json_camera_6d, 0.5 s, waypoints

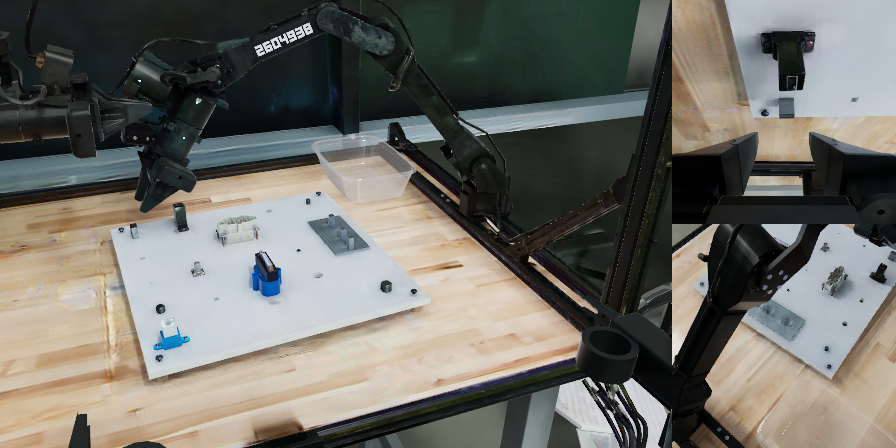R -306 -38 999, -51 84 16, 42 40 -81, 43. Camera 522, 0 -88 -47
{"arm": {"position": [-0.306, -0.038, 0.999], "rotation": [0.750, 0.350, 0.562, 0.420, 0.405, -0.812], "gripper": 0.043}}

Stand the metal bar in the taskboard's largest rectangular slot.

{"arm": {"position": [-0.288, -0.086, 1.004], "rotation": [0.750, 0.347, 0.563, 0.415, 0.417, -0.809], "gripper": 0.044}}
